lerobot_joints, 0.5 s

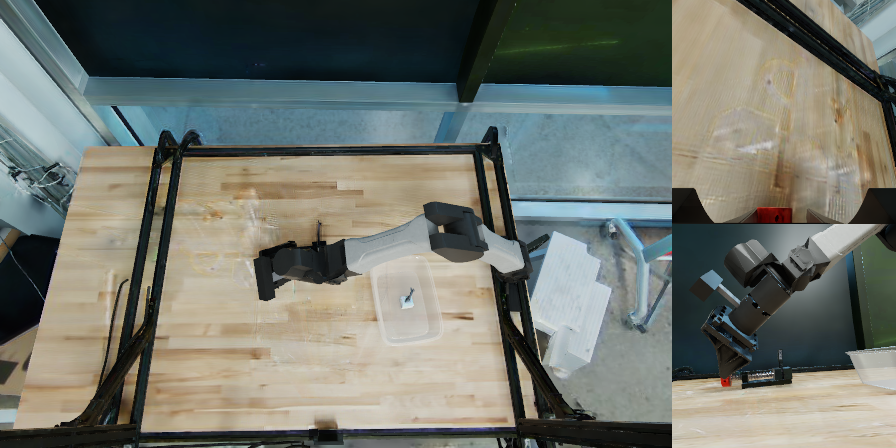R joints 4 133 97 -3 21 -28, 589 -35 44, 75 -31 -58, 10 -82 57, 43. Camera 445 322 1072, -1 -40 -92, -100 1 0
{"j1.pos": 4.4, "j2.pos": 133.2, "j3.pos": 97.0, "j4.pos": -2.6, "j5.pos": 21.2, "j6.pos": -27.7, "grip.pos": 58}

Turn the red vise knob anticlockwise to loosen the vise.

{"j1.pos": 5.4, "j2.pos": 135.3, "j3.pos": 95.3, "j4.pos": 2.1, "j5.pos": 24.2, "j6.pos": -31.2, "grip.pos": 57}
